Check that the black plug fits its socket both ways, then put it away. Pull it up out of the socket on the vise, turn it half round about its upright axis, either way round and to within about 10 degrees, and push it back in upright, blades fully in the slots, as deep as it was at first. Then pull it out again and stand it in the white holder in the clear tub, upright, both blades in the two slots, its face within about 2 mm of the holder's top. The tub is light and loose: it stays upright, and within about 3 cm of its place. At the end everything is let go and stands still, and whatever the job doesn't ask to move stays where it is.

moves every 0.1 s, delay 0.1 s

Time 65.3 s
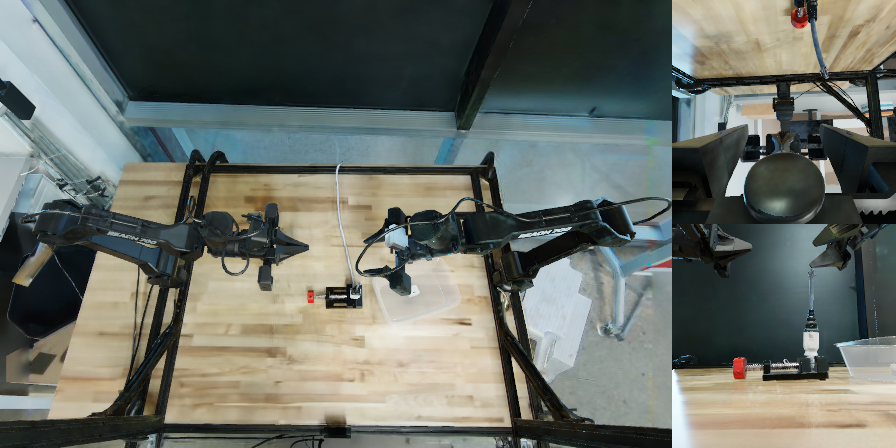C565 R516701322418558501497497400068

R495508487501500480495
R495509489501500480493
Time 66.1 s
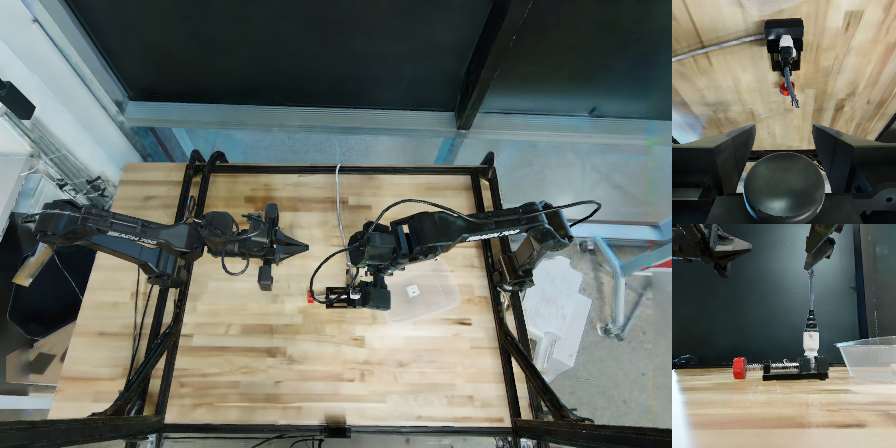C565 R512710314462592501497500400054

R501531498500500484495
R501527499500500487500
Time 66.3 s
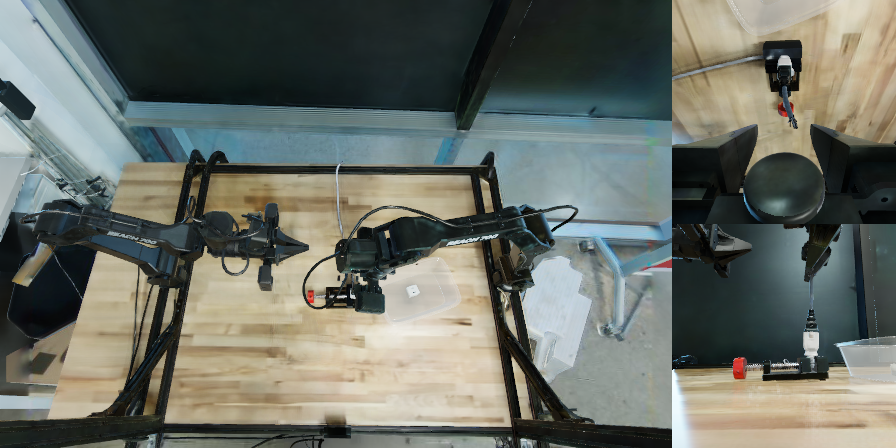C565 R512717314474596501497500400050

R500516499500500493500
R501512500500500494500
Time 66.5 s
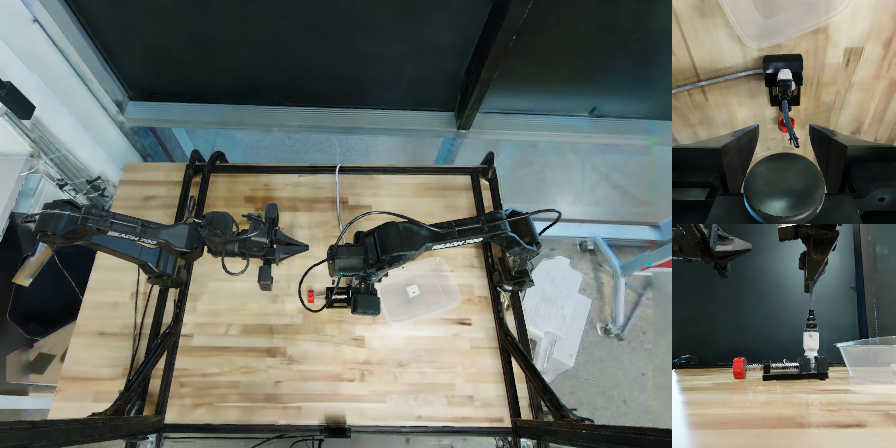C565 R513721314481598501497500400048

R501513500500500494500
R501514500500500493500
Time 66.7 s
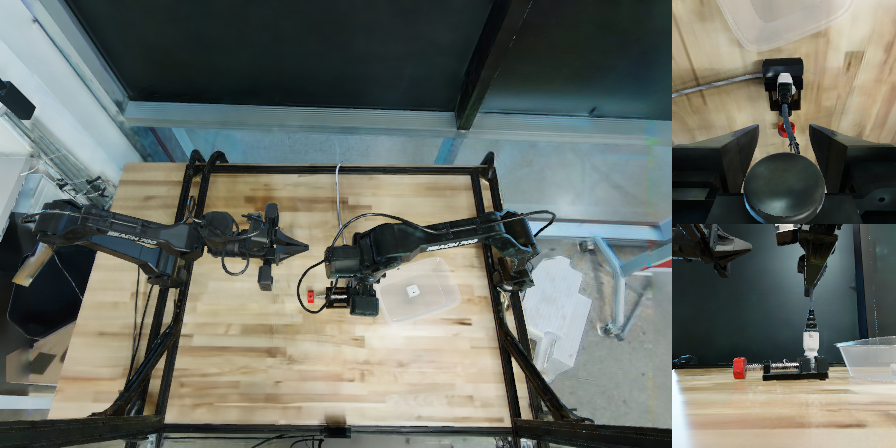C565 R513724314485599501497500400048

R501512500499500494500
R500509499499500496500
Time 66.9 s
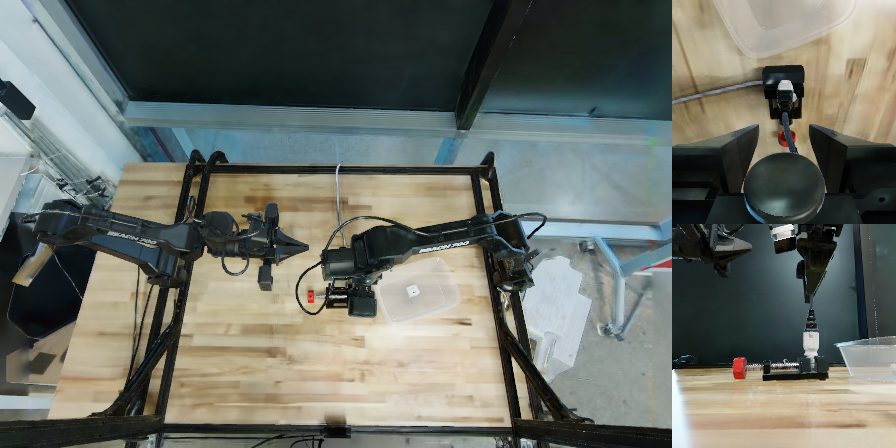C565 R513726314489599501497500400048

R500507499500500497500
R501507500500500497500
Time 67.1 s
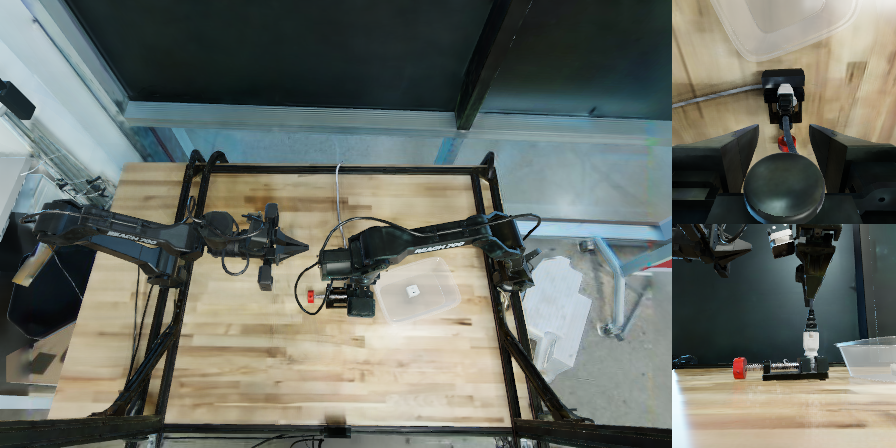C565 R513728314492600500497500400048

R501506499500499497500
R501507500500499497500
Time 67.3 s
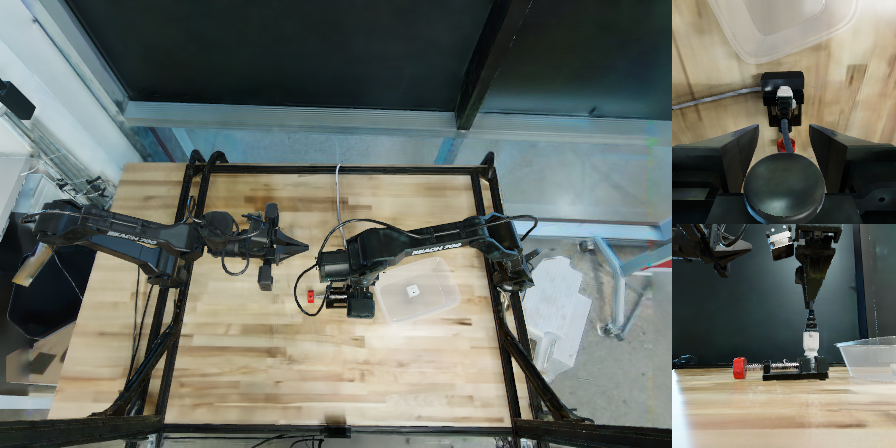C565 R513729314494600500497500400048

R500506499500500497500
R500503499
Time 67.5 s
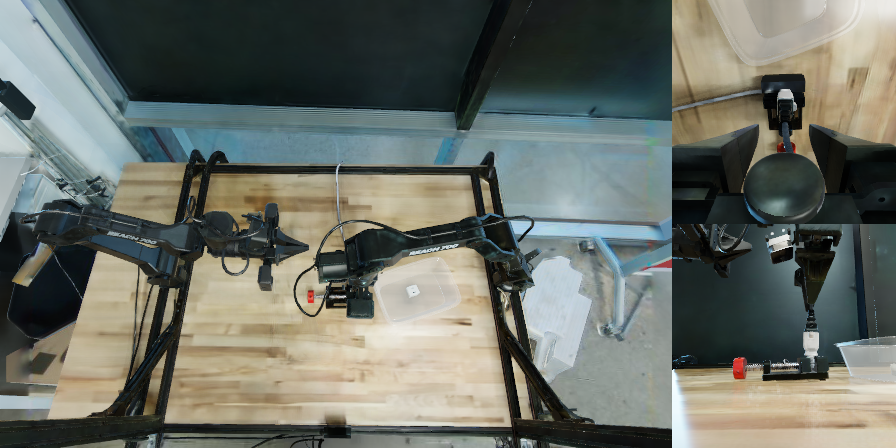C565 R513730314496600500498500400048

hold
hold
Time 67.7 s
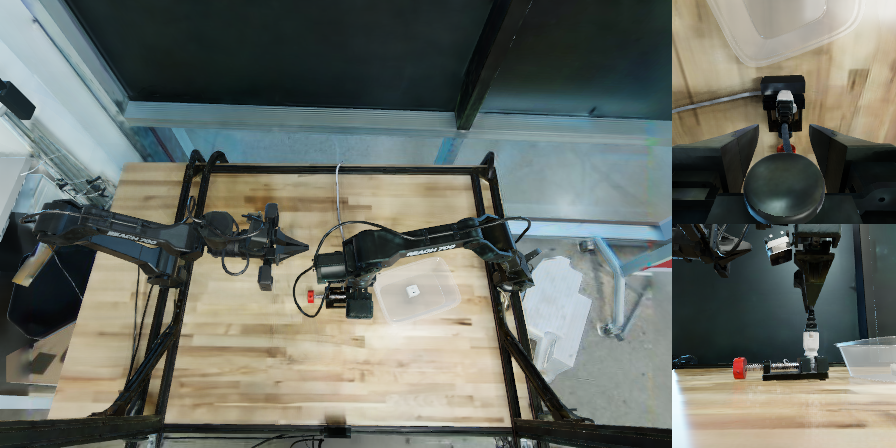C565 R513731314497600500498500400048

hold
R502504499500500499494
R503508499500500498494
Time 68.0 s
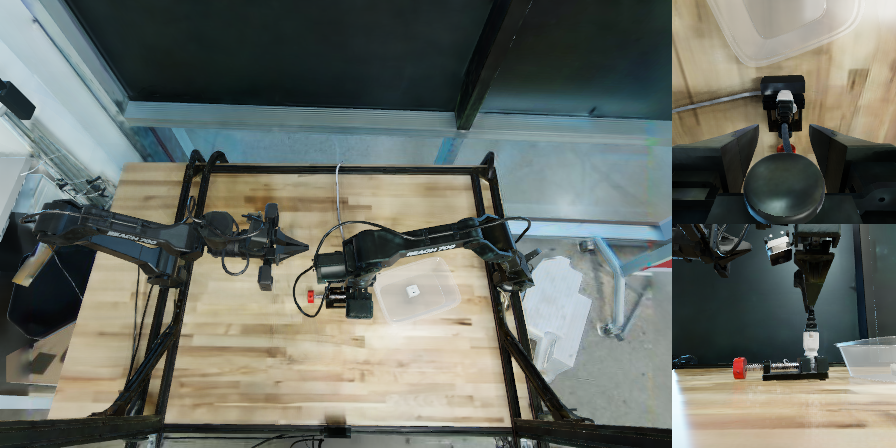C565 R513731314497600500498500400047

R502510500500500499490
R500509500500500500493
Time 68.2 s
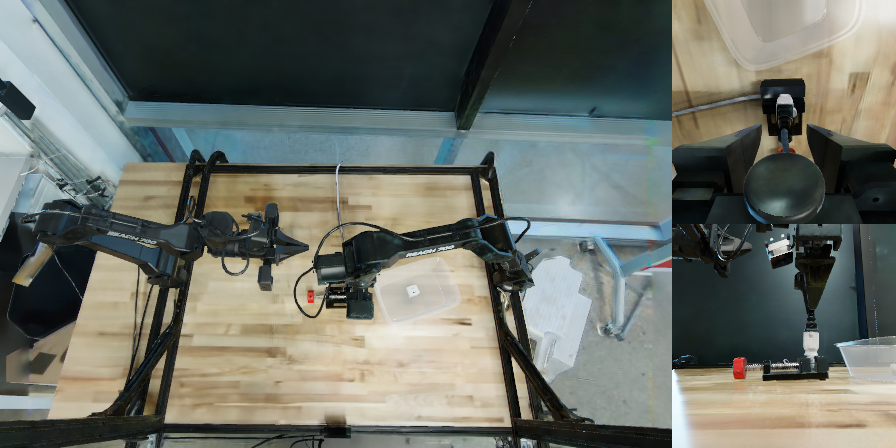C565 R514733314498600500498500400042

R500505500499500500488
R501502500500500499491
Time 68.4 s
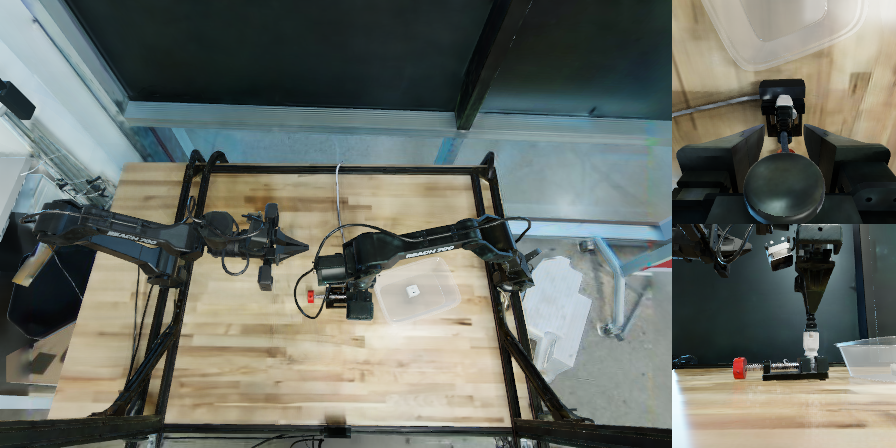C565 R513733313497600500498500400036

R501501501500500499466
R501502501500500499471
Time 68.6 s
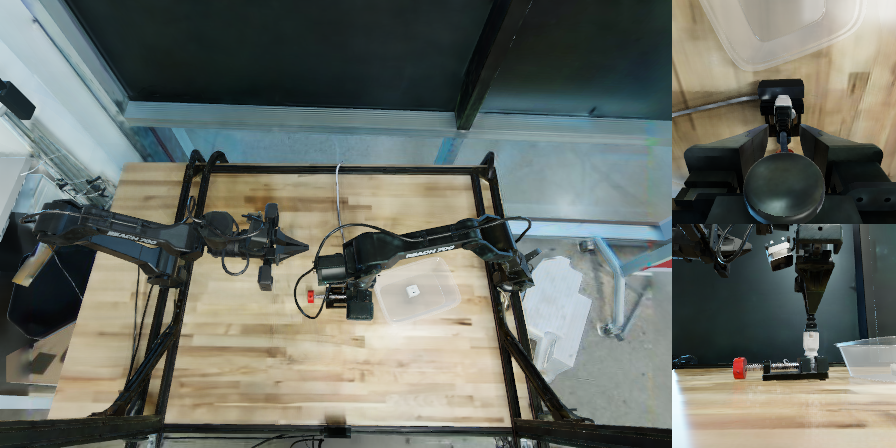C565 R514733313497600499498499400024

R500501501500500500483
R500501500500500500490
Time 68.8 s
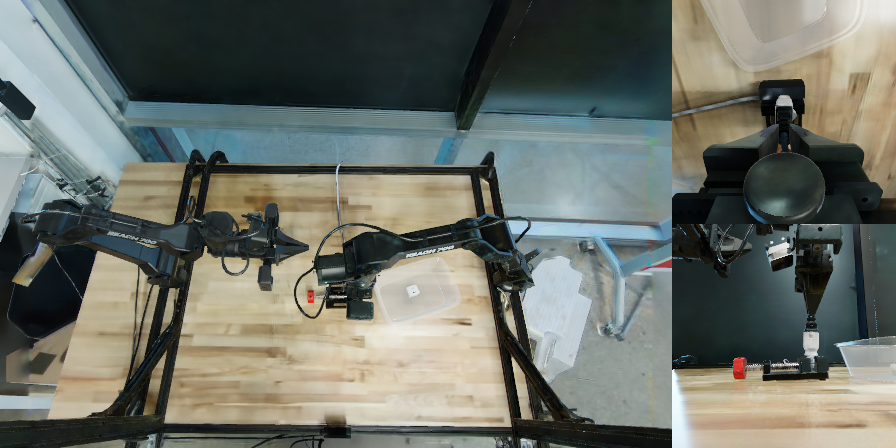C565 R514733313498600500498500400011

R501502500500500499491
R501502500500500499491
R500497500
R501493500
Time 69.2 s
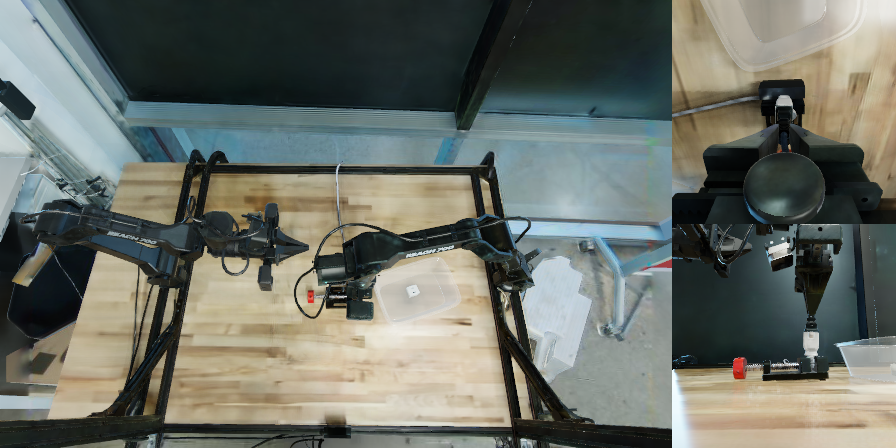C565 R514733313498600500498500400010

R501488500
R501484500
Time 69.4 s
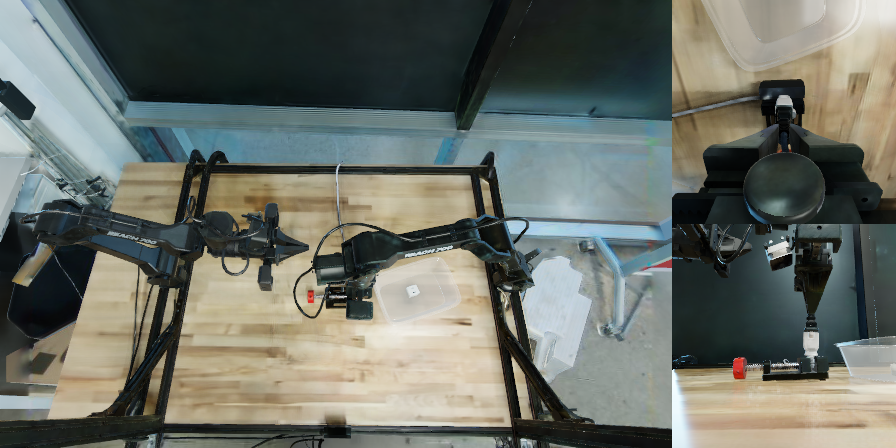C565 R514732313498600500498500400010

R500487500500495501491
R500494500501490500491
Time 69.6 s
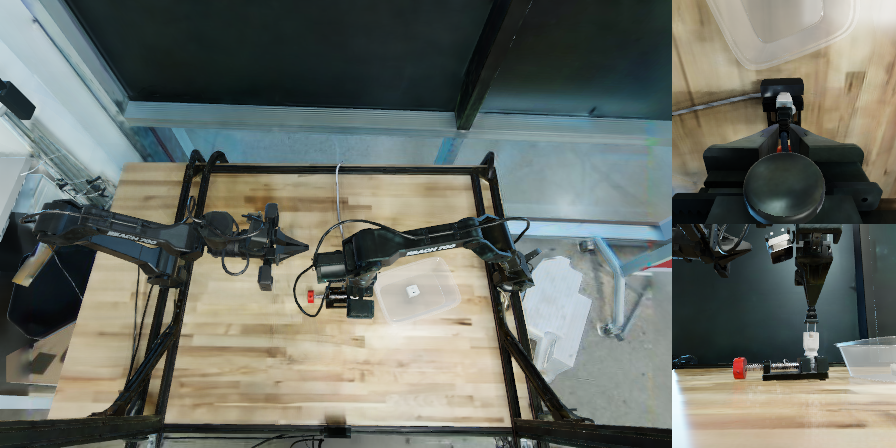C565 R514729313498600500498500400010

R500498500502471500491
R500500501502454500491
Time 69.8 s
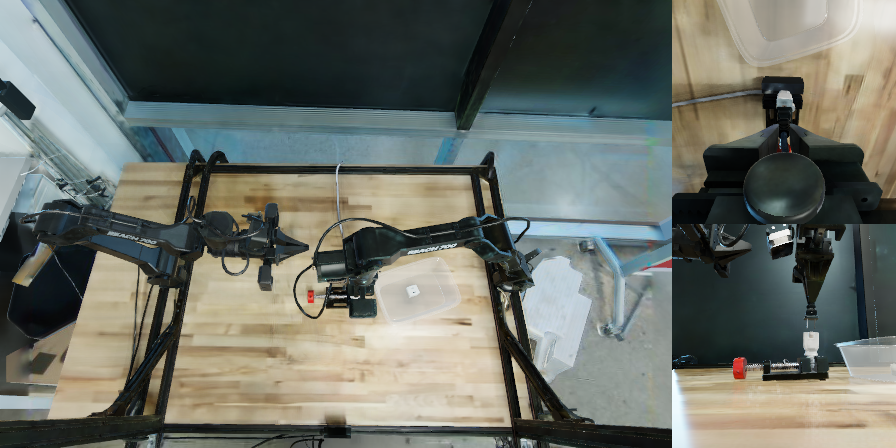C565 R514728313498600500509500400010

R500501501503445500491
R500501501503445500491
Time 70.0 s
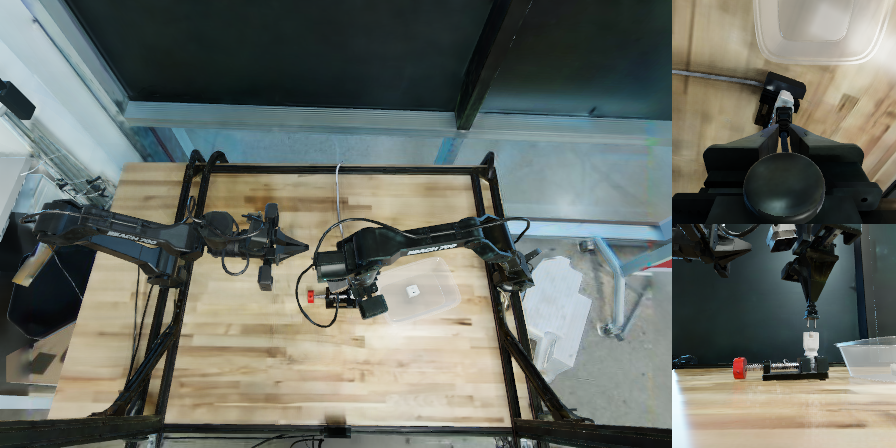C565 R514728313498600501543501410010

R500500501503446500491
R500501500503445499491
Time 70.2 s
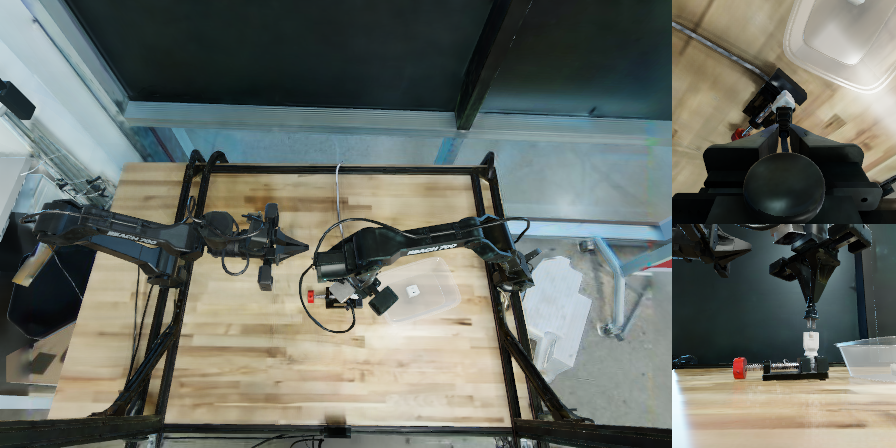C565 R514728313498600501573502432010

R499500500503445500491
R499500501503446500491
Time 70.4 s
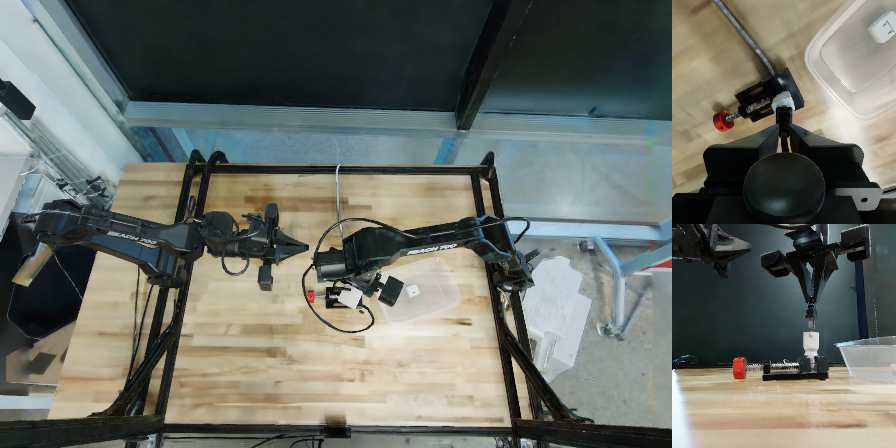C565 R514728313498600502594502465010

R500501500503446500491
R500500500503446500491
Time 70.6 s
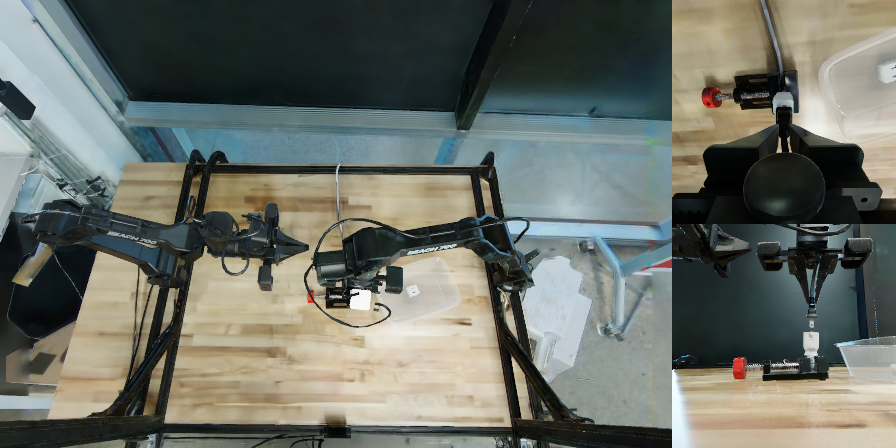C565 R514728313498600502600502502010

R500500500503445500491
R499500500503446500491
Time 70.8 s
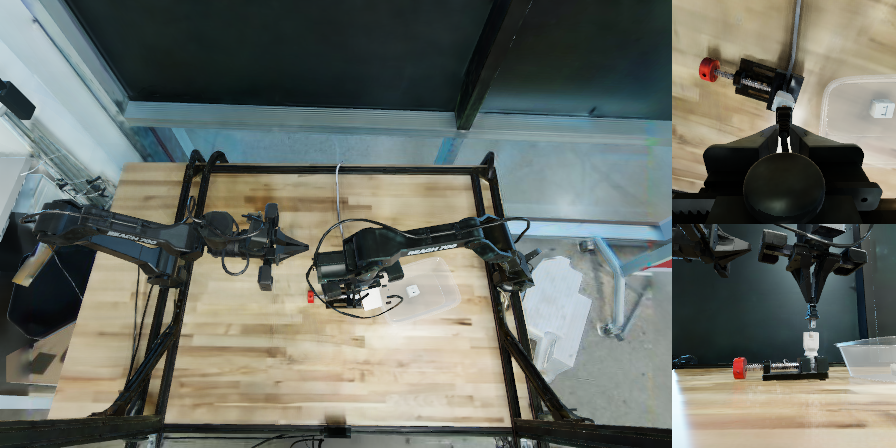C565 R514728313497600503592502539010

R500500500503446500491
R499500500503446500491
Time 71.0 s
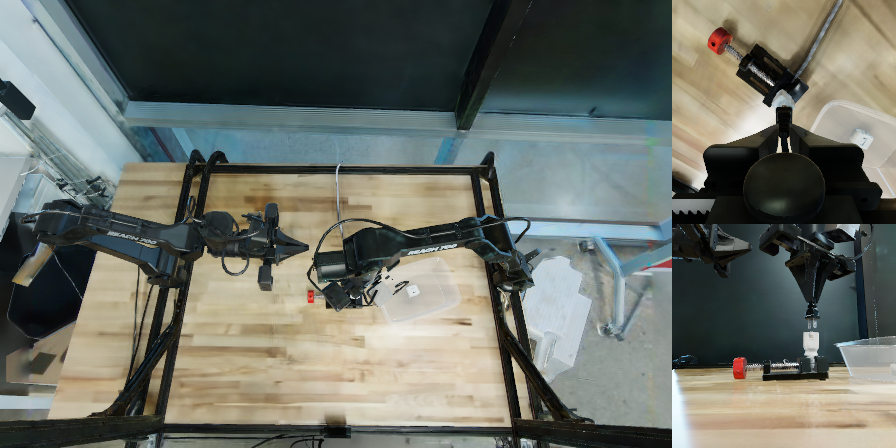C565 R514728313496600503571501570010

R500500500503445500491
R500500500503445500491
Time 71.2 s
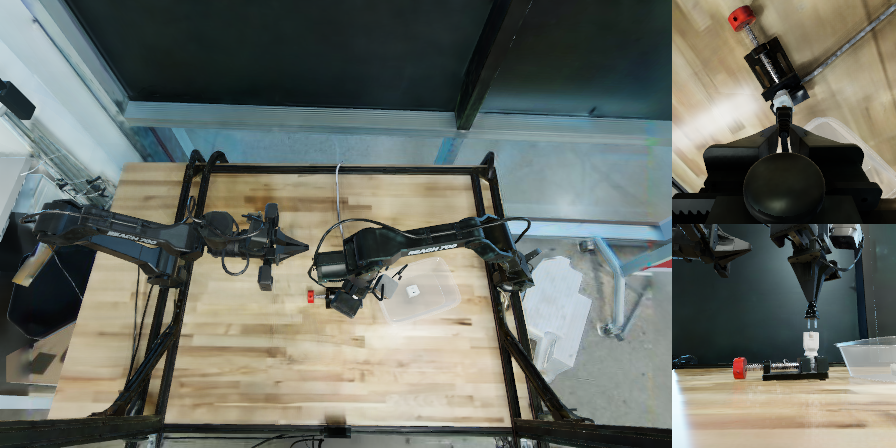C565 R514728313495600502540500592010

R500500499502467500491
R500500500501489500491
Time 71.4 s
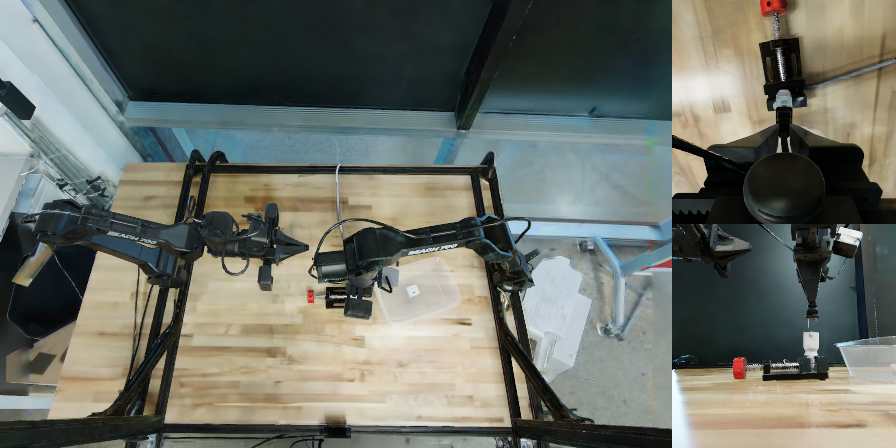C565 R514728314495600502506499600010

hold
hold
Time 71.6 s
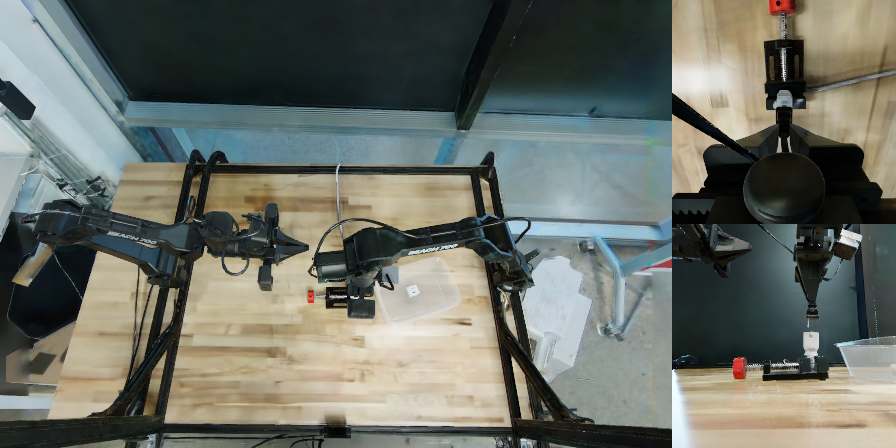C565 R514728314494600502502498600010

hold
hold
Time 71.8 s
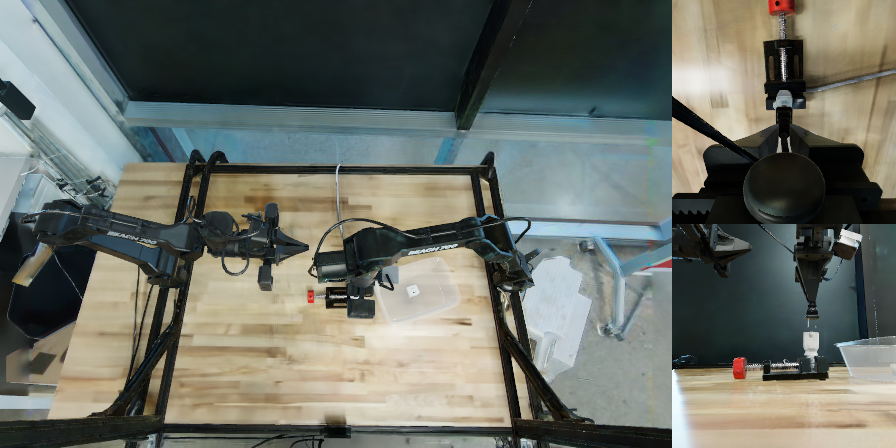C565 R514728314494600502502498600010

R500503500
R498504500500500499491
R498505500
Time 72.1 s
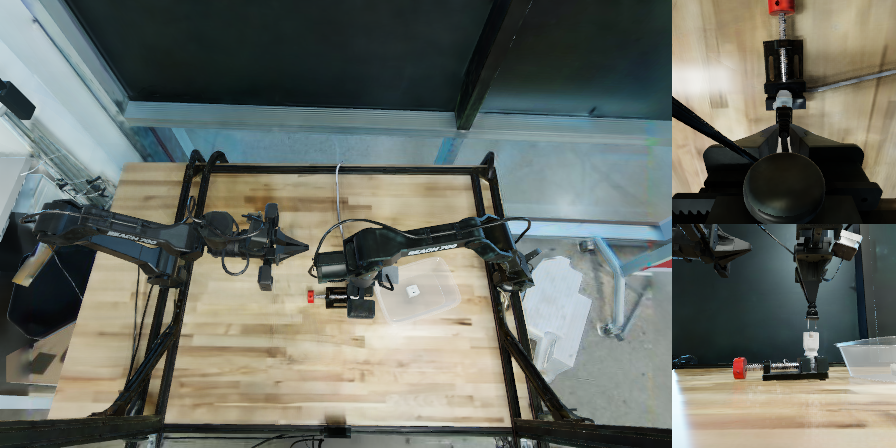C565 R514728314495600502502498600010

R499504499
R500506500
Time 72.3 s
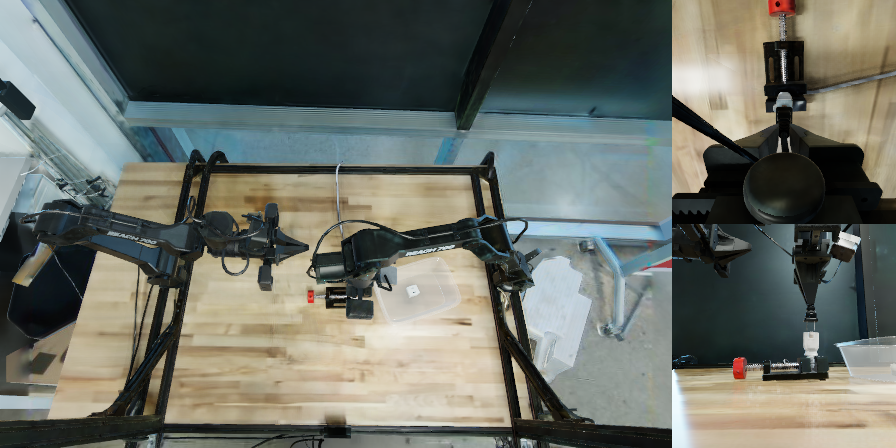C565 R514729314495600502502498600010

R500507500
R500505500
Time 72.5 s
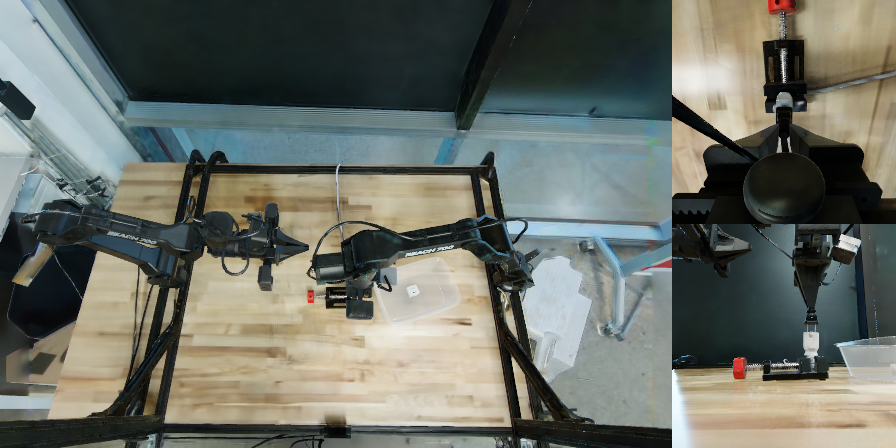C565 R514730314495600502502498600010

R500504500
R500505500
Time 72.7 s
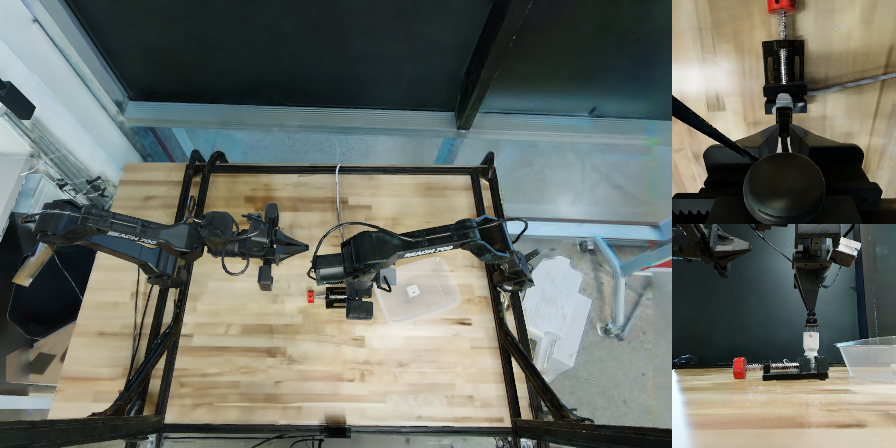C565 R514732314495600502502498600010

R500505500
R500505500
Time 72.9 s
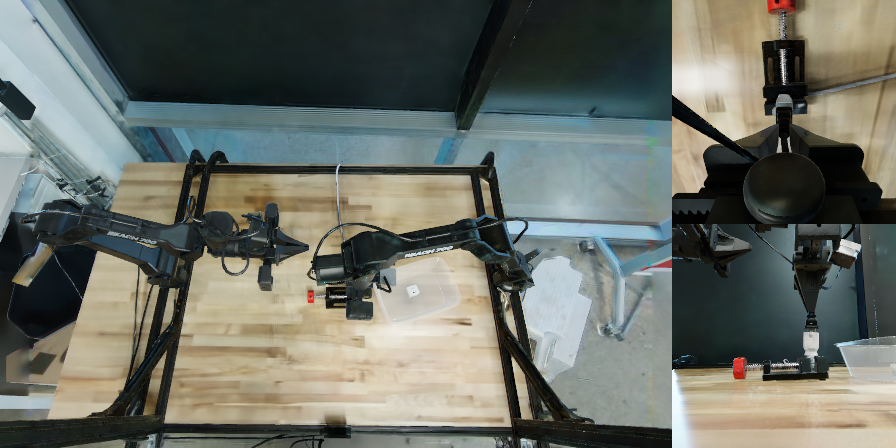C565 R514732314495600502502498600010

R500506500
R500505500
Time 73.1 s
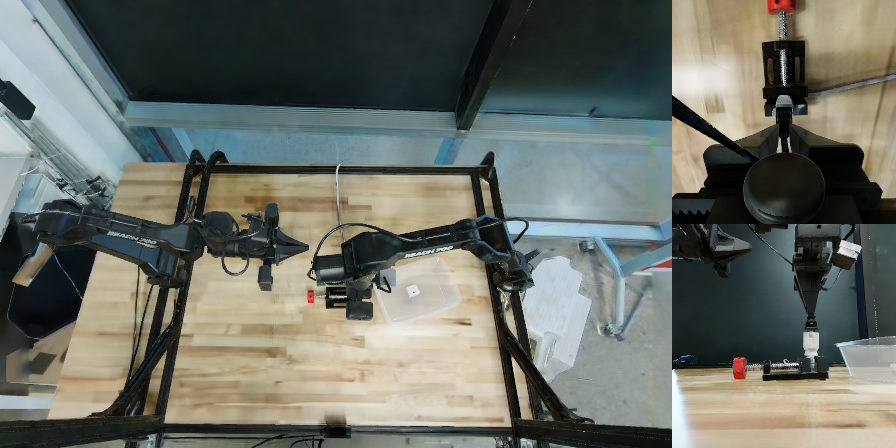C565 R514733314495600502502498600010

hold
hold
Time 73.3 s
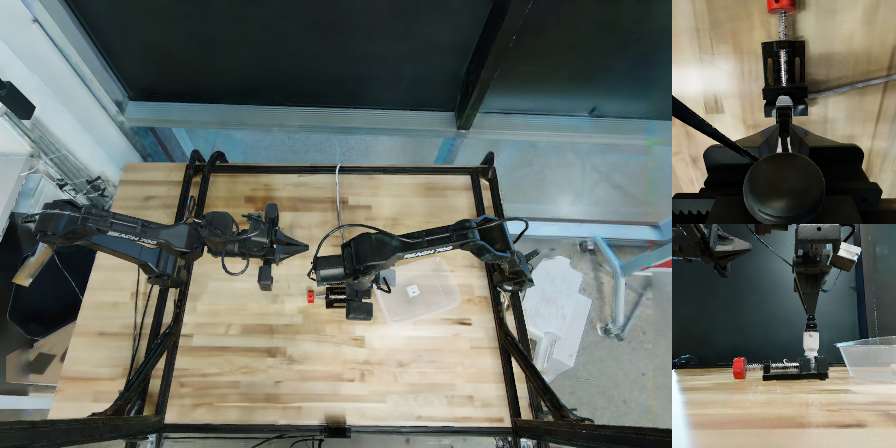C565 R514733314495600502502498600010

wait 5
R501495500
R501489500
R501485500
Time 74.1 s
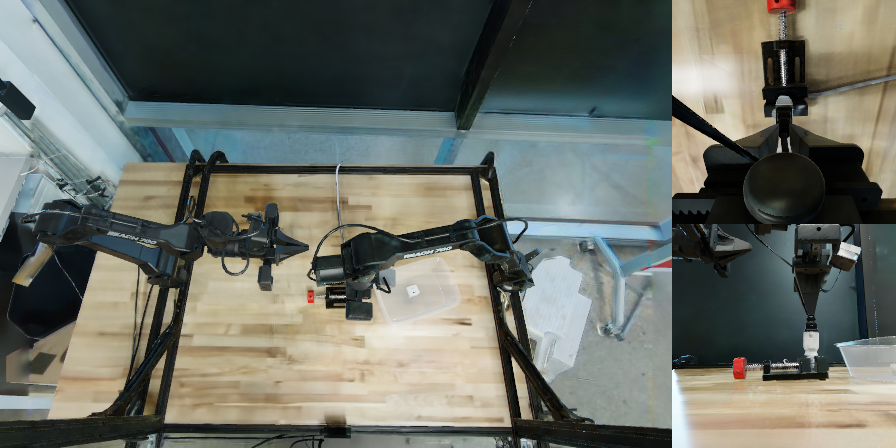C565 R514733314496600502502498600010

R499481500
R503485500500508501491
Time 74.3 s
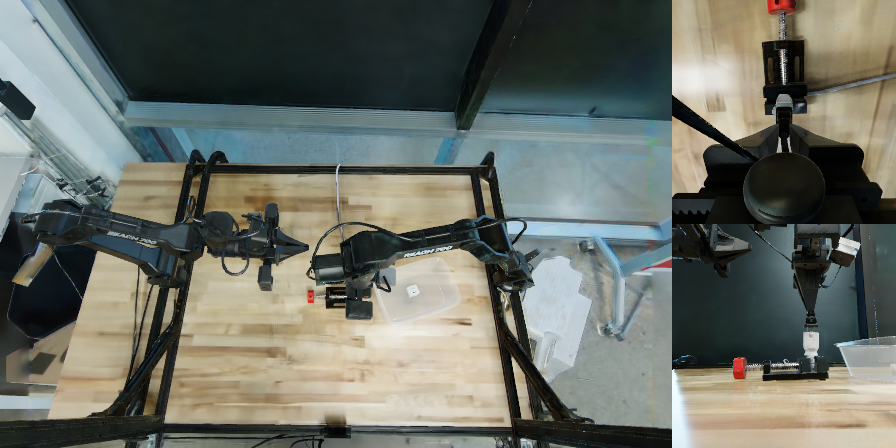C565 R514730314496600502502498600010

R508490501500516500491
R516494503500521500491
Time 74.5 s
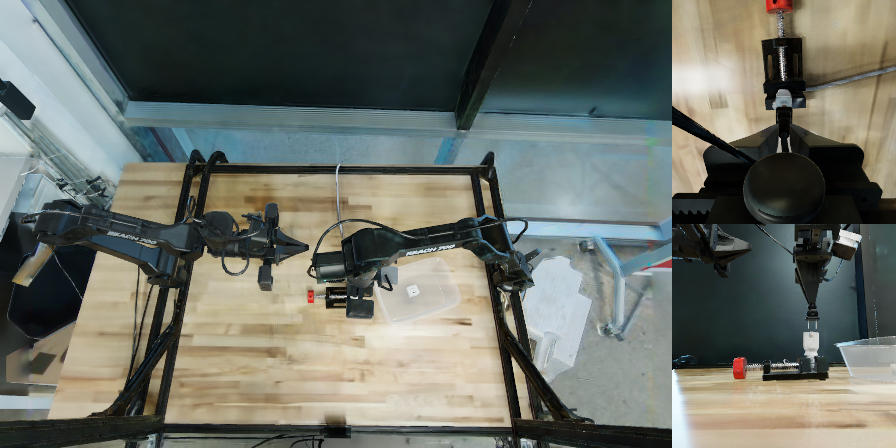C565 R515728314496600502508498600010

R522494504500521501491
R529497505500520500491
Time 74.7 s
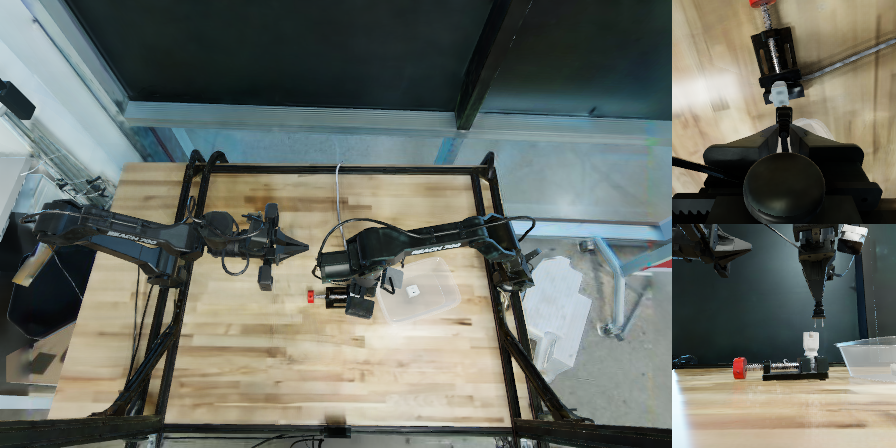C565 R519727314497600503523498597010

R532498505501520500491
R535500505500520500491
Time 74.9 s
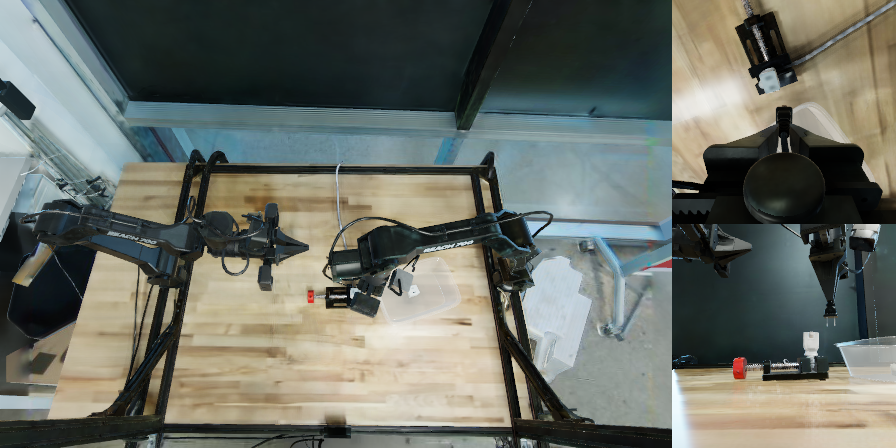C565 R524727315497600504536497593010

R535502505500519501491
R523502504500512501491
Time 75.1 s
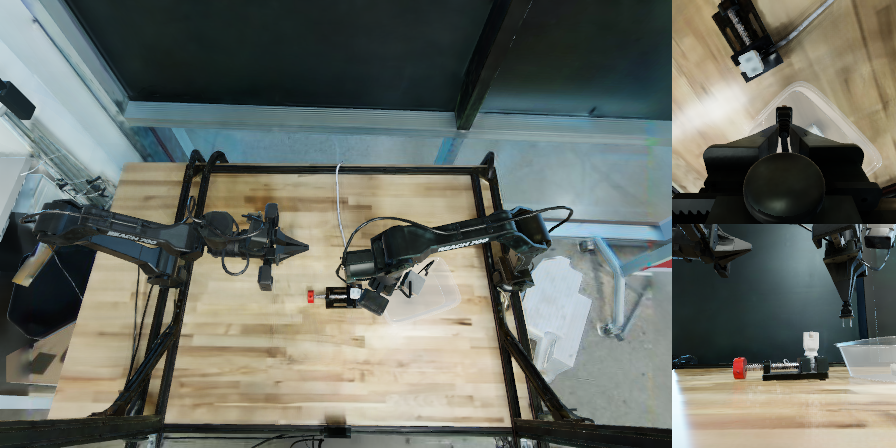C565 R532727316498600505549497587010

R523505504500512501491
R529509505499515501491
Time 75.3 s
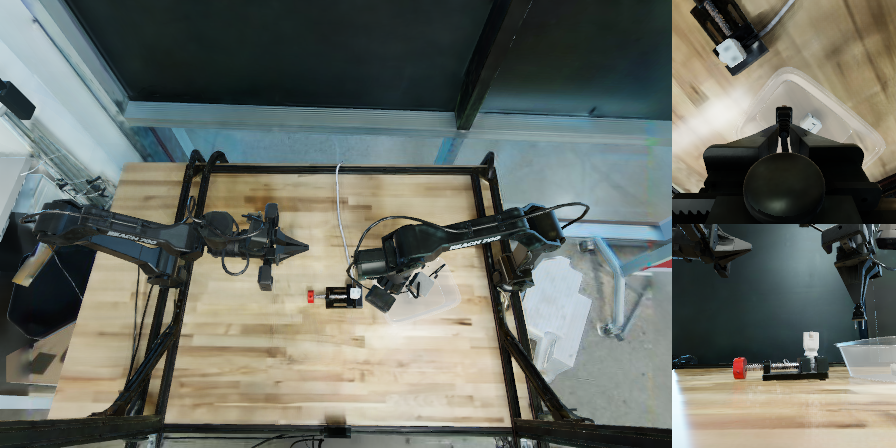C565 R536728316498600505556497583010

R523507503499513500491
R521508503499513500491
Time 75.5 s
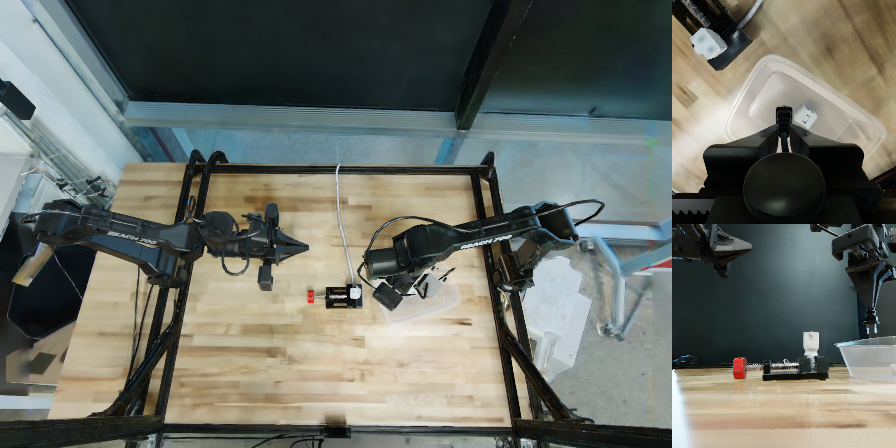C565 R542730317498600505564497576010

R523511503499514501491
R519510503499512501491
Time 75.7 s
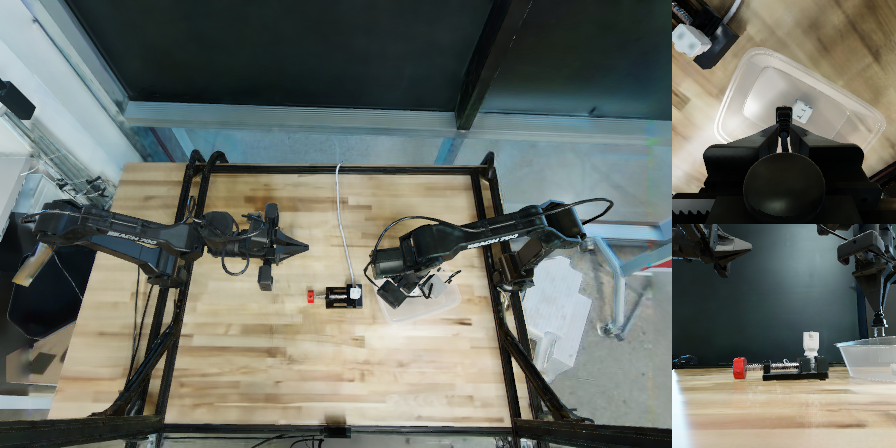C565 R546732318499600505570497571010

R513509502499511501491
R511509501499512501491
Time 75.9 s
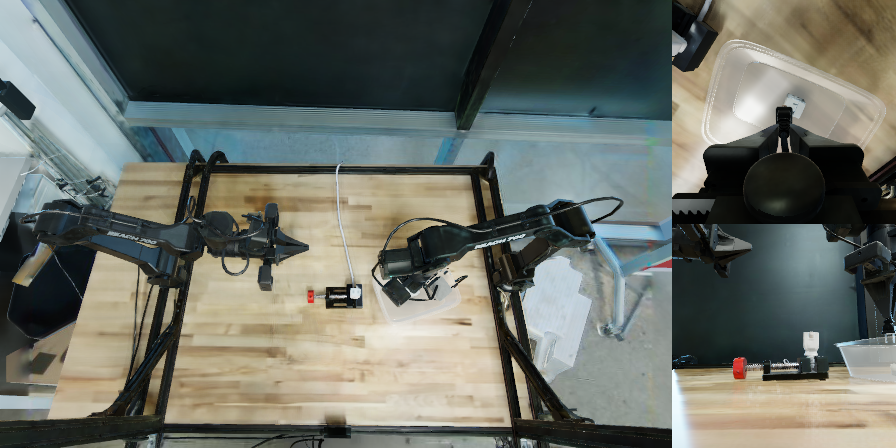C565 R550734318499600505576498565010

R511510501499512500491
R508506501500508500491
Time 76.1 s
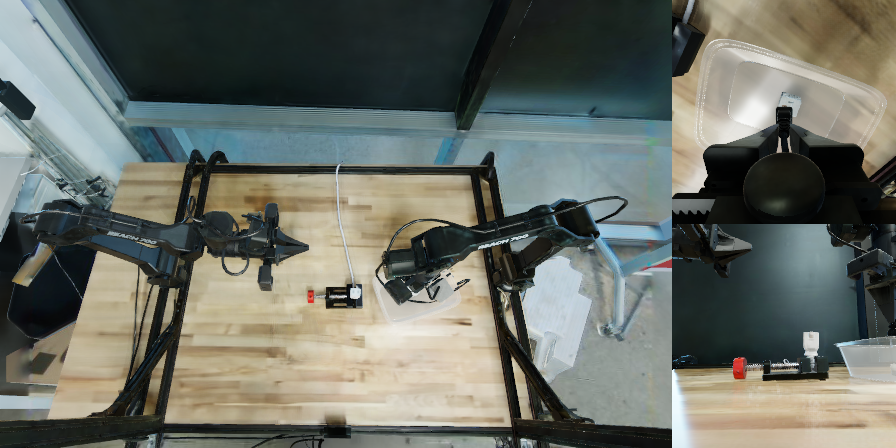C565 R552736319499600504582498558010

R504506501499508500491
R502505500499509501491
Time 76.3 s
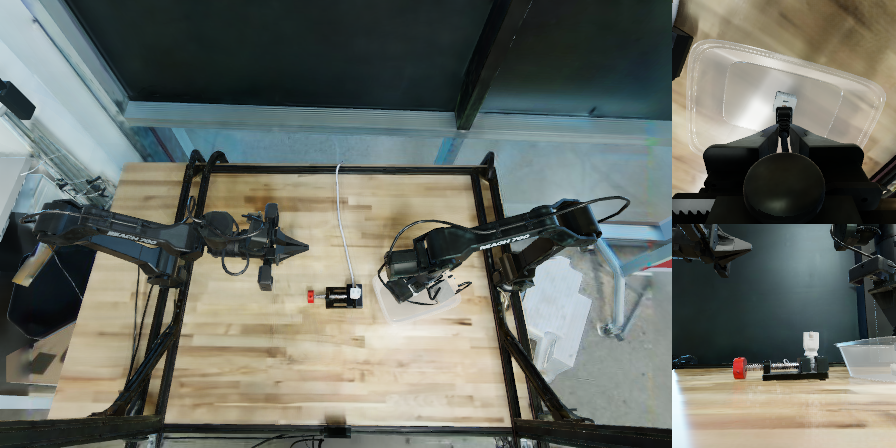C565 R554738319500600504584498554010

R501505501499509501491
R501504500499508500491
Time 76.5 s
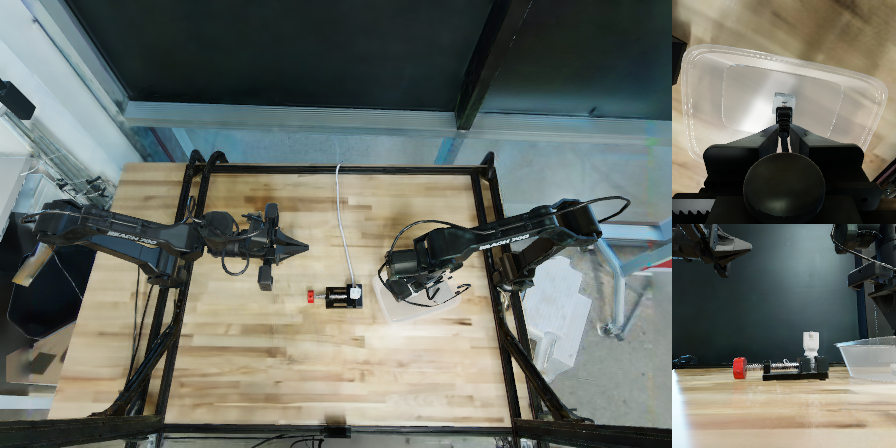C565 R554739319500600503588498548010

R501504500499507500491
R501504499499511501491
